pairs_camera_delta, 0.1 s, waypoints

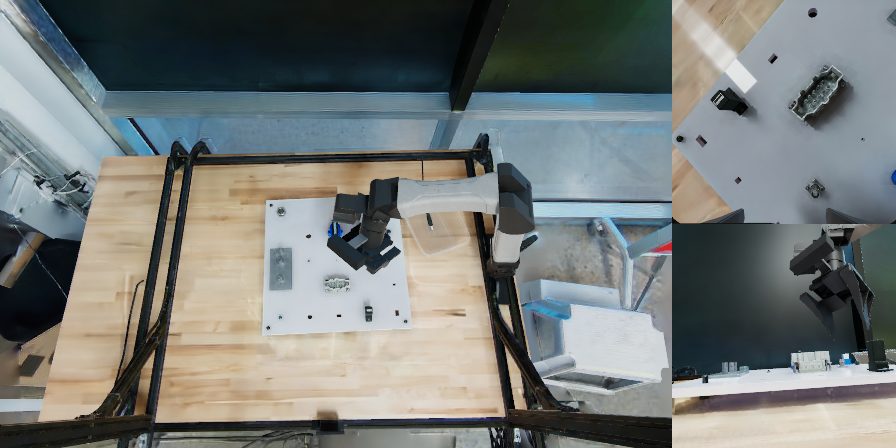R 99 79 1020, -12 70 70, -70 -56 44, 70. Camera 1076, -1 -39 -92

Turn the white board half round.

position x=-24 y=+10 z=-3 rotation rx=-0.5 ry=-7.4 rz=-8.3 grip=+2
